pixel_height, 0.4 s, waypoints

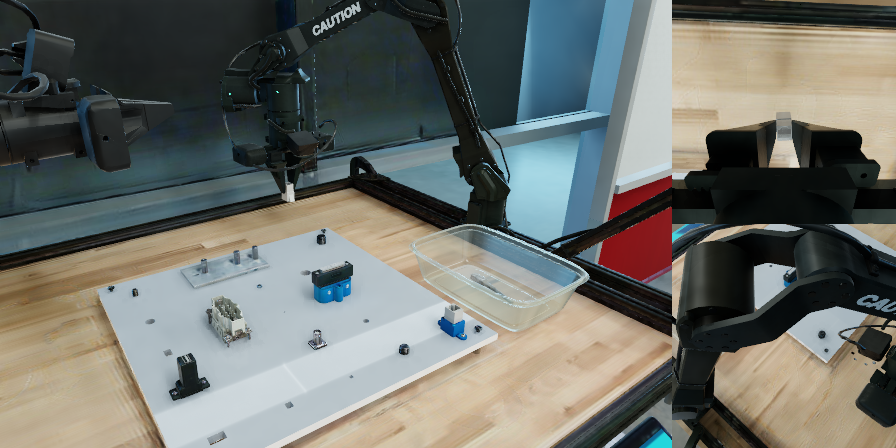R -94 317 915, 1 100 0, 80 -1 60, 15. Camera 396, 0 40 92, 100 0 0

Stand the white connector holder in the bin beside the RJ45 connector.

R353193099500504501485
